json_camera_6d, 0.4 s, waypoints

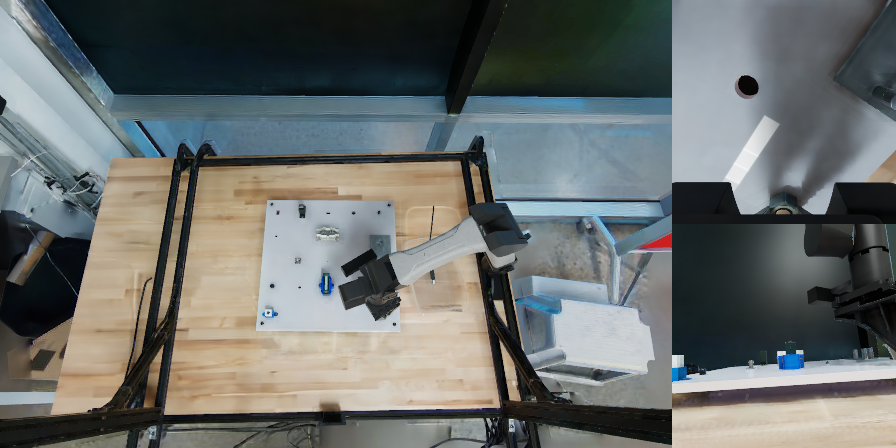R 125 240 1020, 1 39 92, 85 -48 19, 20. Camera 1078, -1 -39 -92
{"arm": {"position": [0.125, 0.240, 1.020], "rotation": [-0.519, -0.783, 0.342, 0.855, -0.481, 0.194], "gripper": 0.020}}

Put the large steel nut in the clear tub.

{"arm": {"position": [0.126, 0.240, 1.020], "rotation": [-0.740, -0.618, 0.267, 0.673, -0.685, 0.279], "gripper": 0.000}}
